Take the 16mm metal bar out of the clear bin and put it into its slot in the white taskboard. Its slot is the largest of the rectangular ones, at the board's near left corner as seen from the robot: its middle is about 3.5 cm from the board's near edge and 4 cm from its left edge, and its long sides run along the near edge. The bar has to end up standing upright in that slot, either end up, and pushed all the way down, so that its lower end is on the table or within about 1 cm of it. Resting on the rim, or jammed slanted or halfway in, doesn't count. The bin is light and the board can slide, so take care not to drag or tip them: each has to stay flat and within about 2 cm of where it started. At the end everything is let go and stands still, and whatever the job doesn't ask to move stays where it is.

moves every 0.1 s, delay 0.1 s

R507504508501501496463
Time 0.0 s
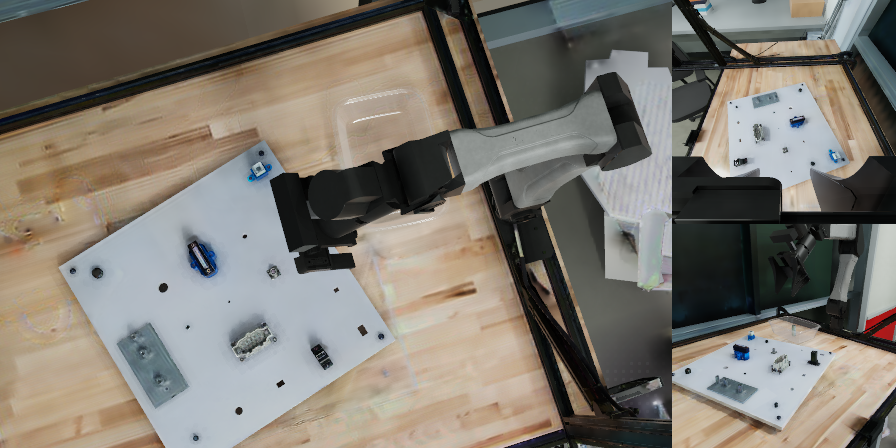C580 R488806300430568479473502596074

R513509516502501491463
R523515525504502485477
R530519532505502481500
R532521529505500480507
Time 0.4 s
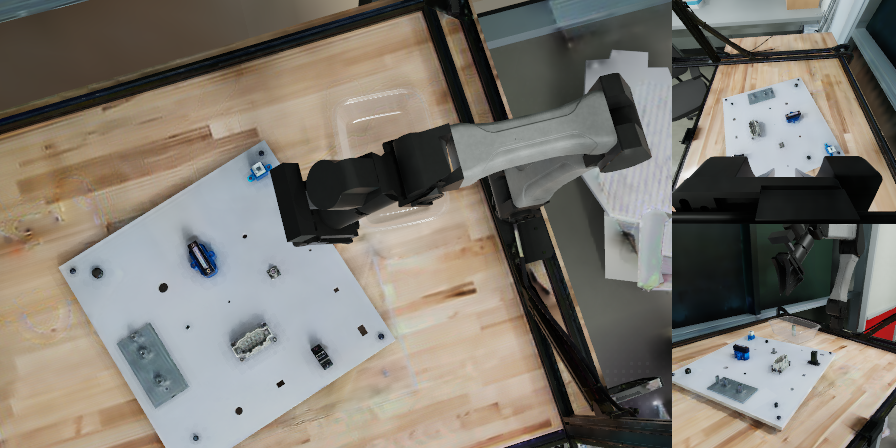C580 R490807305433572482476502597034

R535525529505499478500
R537527529505499476500
R535527526505499477500
R535529526505499476500
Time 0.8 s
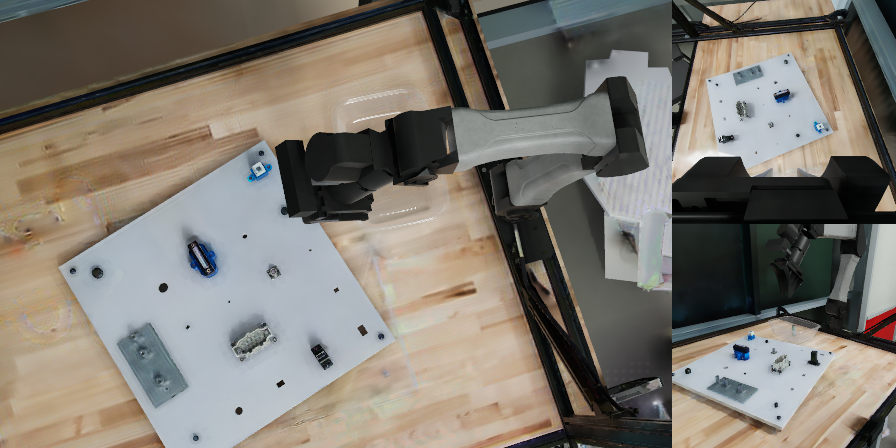C580 R499813316447584488480501598036

R536530527504499475500
R534528526504499477500
R535530526504499476500
R536532525504499476500
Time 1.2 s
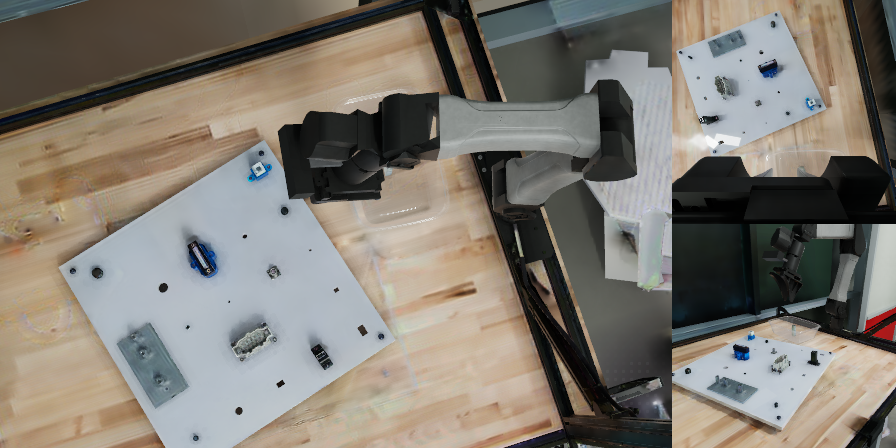C580 R506818324462592493483500598036

R535532524503499476500
R537537525504499474500
R536538524504499475500
R534537523504499476500
